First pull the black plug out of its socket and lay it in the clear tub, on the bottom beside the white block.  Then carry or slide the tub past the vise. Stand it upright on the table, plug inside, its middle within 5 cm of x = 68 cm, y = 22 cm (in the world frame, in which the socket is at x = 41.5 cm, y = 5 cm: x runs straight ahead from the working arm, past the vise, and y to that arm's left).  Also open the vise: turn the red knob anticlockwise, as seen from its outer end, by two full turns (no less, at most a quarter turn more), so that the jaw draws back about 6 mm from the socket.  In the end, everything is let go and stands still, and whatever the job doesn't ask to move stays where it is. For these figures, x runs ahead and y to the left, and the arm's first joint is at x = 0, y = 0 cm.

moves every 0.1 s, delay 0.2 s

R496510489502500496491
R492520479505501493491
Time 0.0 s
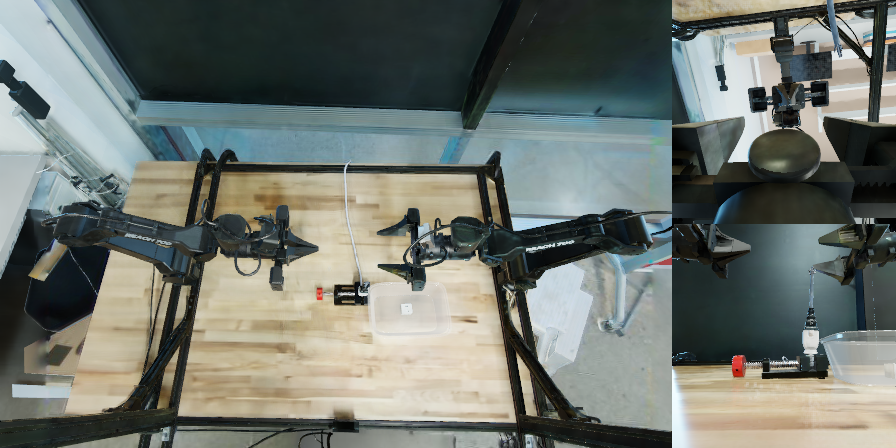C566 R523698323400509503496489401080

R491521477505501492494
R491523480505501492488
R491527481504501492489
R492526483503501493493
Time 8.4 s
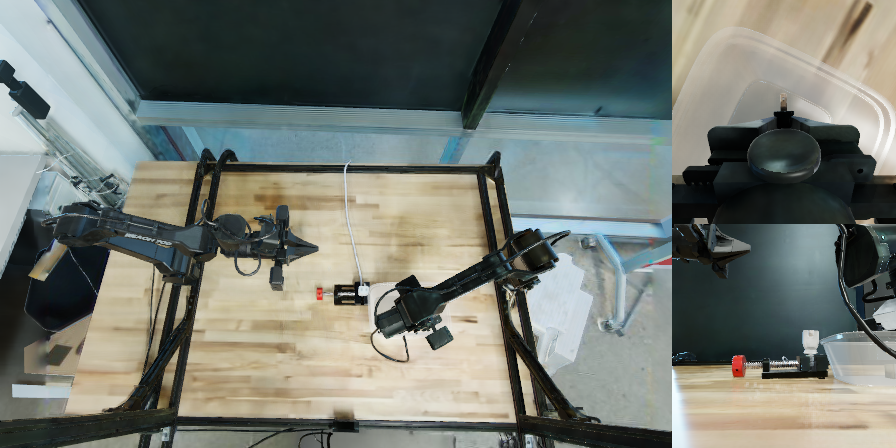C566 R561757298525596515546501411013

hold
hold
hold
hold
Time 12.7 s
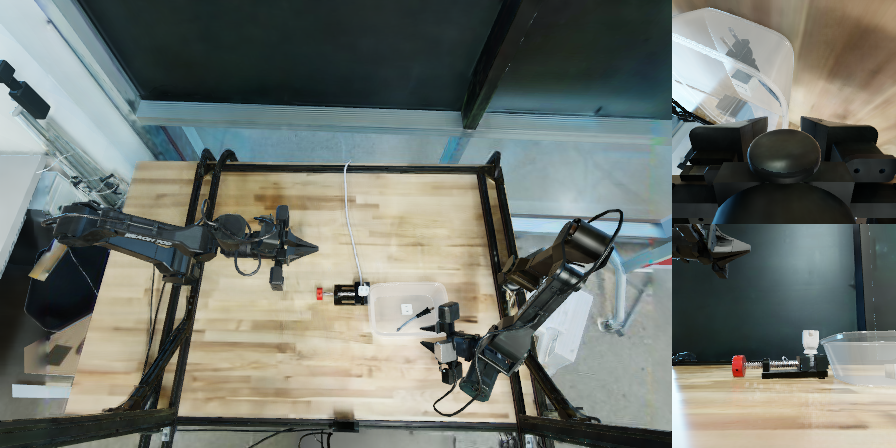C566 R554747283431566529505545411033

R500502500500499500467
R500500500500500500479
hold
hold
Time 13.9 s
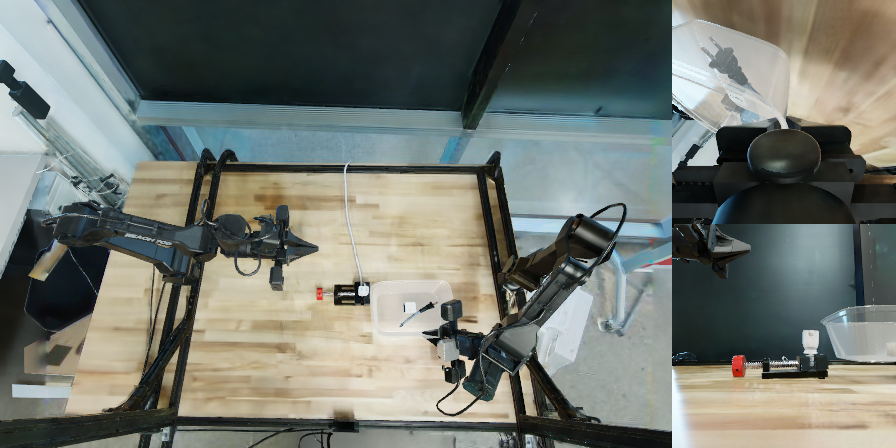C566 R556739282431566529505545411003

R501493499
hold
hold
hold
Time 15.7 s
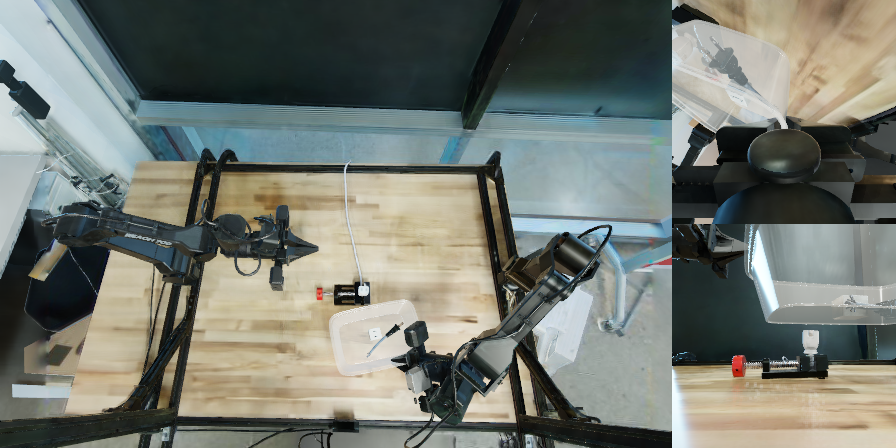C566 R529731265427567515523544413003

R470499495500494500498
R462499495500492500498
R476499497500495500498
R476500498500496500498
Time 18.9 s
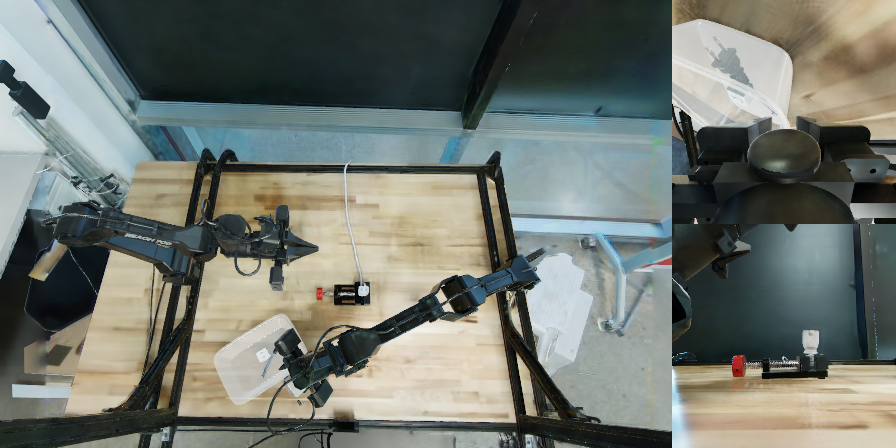C566 R465749259428569488552542425025

R507492500
R512483502
R518471503500500500509
R522466504500500500509
R514478503500501500506
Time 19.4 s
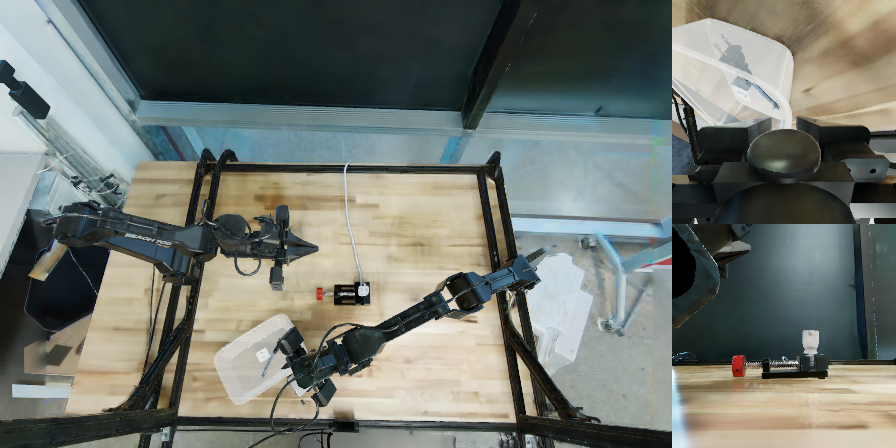C566 R469743260428569488552542426027

R505493501
hold
hold
hold
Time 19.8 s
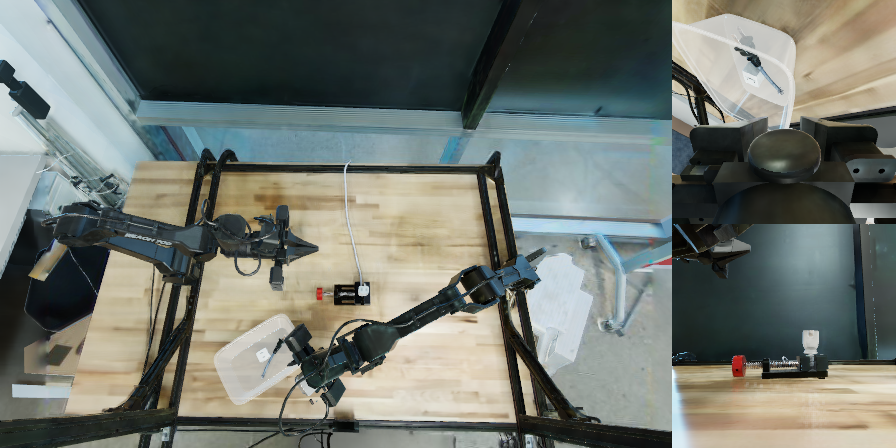C566 R473737260428569488552542425032

R505498514500502499507
R510496528499504499507
R514496536499506499505
R508498521499504499500
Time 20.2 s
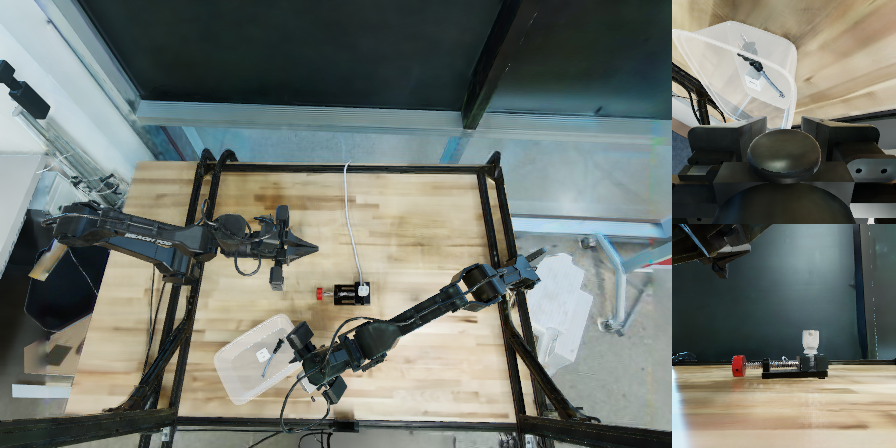C566 R475736265428569490550541424038

R508498521499503499507
R511497527499504499506
R513498536499505498500
R512503535499505498505
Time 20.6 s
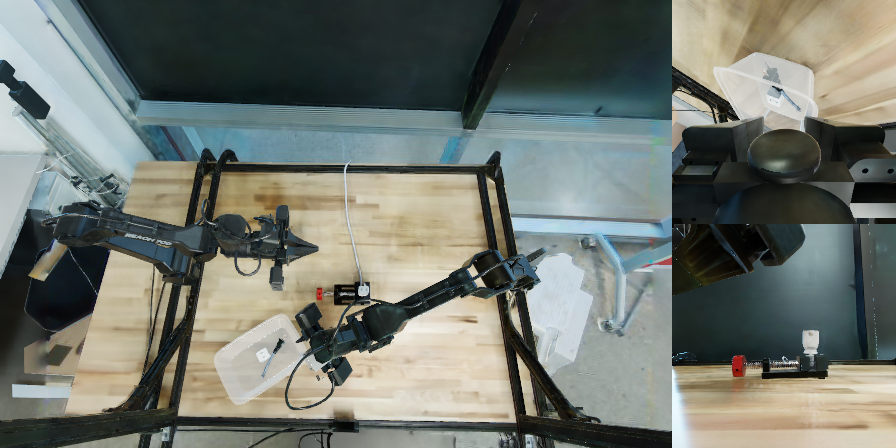C566 R479735276429570493546539420044

R511506535499505499505
R510508536499505499500
R508510535499505499500
R507512534499504499500
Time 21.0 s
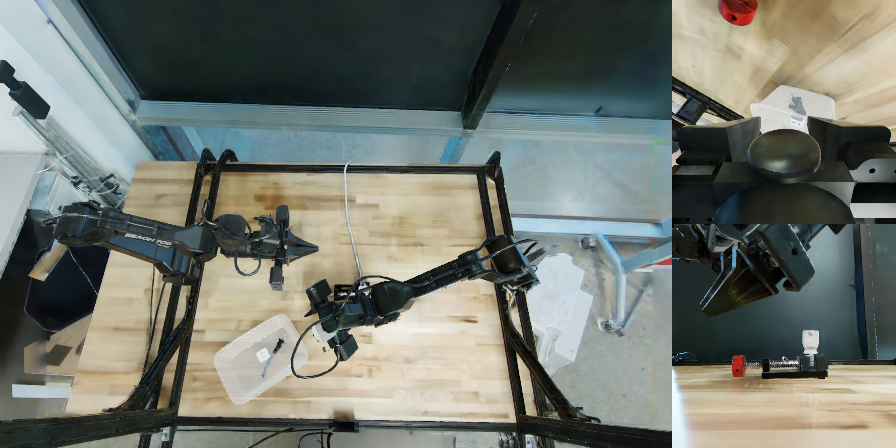C566 R484736290430571498540538417047

R506513530499503499500
R504509520500502499500
R503510514
R502511511500501500500
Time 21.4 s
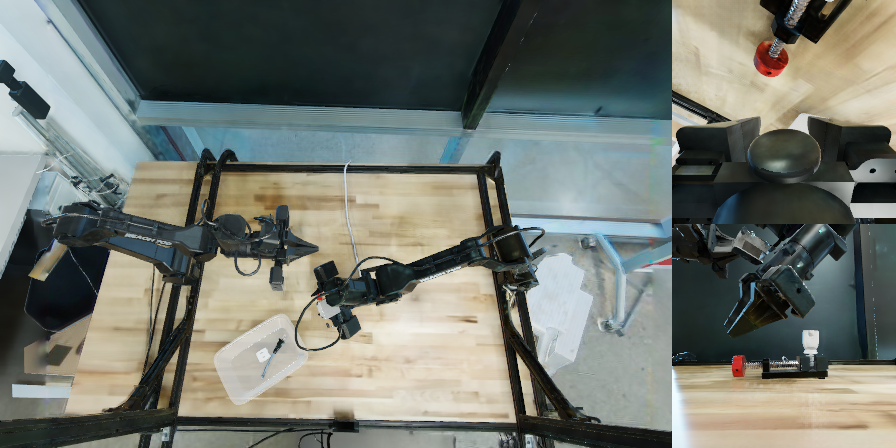C566 R486741302431572501536536414048

R502512512
R502510509
R501508507500501499500
R501506506
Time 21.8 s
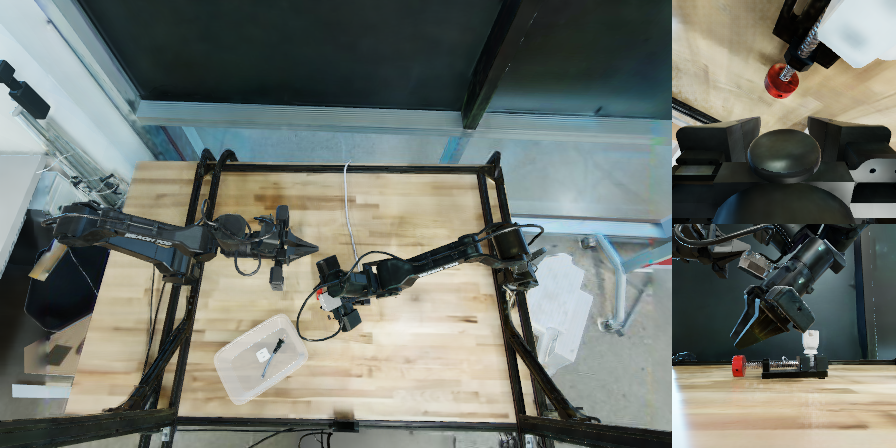C566 R487745306431572502535536414048

R501505505
R501505504
R500504504
R500504504
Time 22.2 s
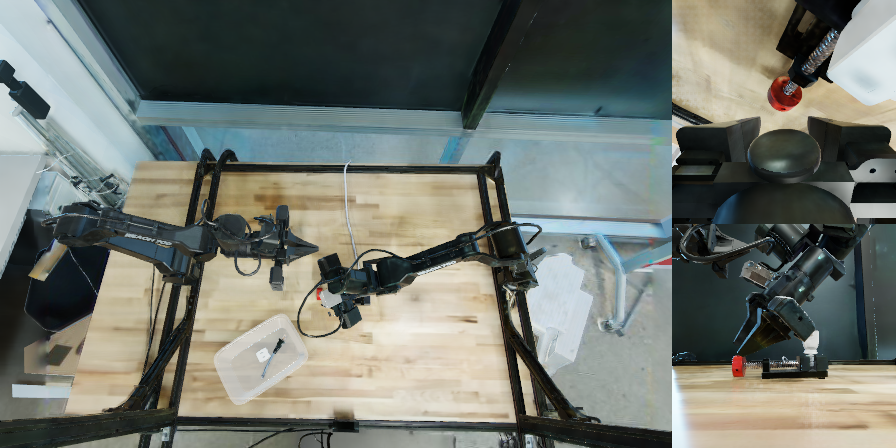C566 R488747309431572502535536413048

R501505504
R501503502
hold
hold
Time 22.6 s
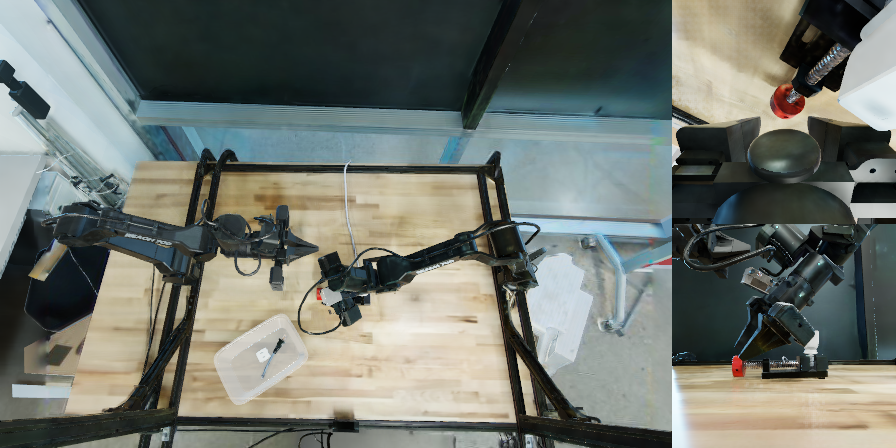C566 R488748310431573502535536413048

hold
R500504500
R499507500
R500508501
R500507501499500500493
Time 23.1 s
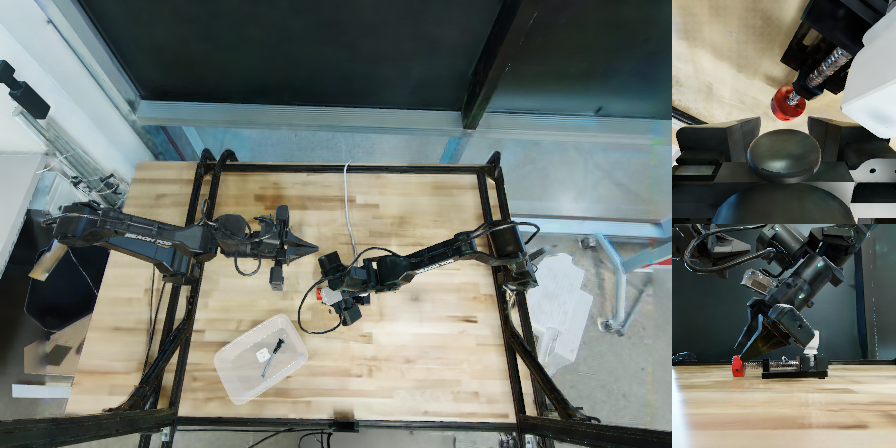C566 R488750310431573502535536413048

R499506501499501500493
R499506500500501500495
R499505500
R500504501486514500486
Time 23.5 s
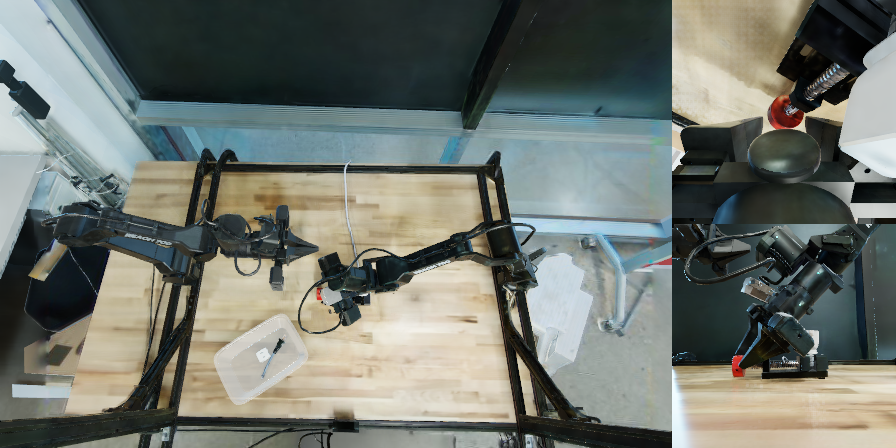C566 R488752310431573502535535413042

R500502501472528500486
R500501500463536500491
R500501500464536500492
R501501500465535500500
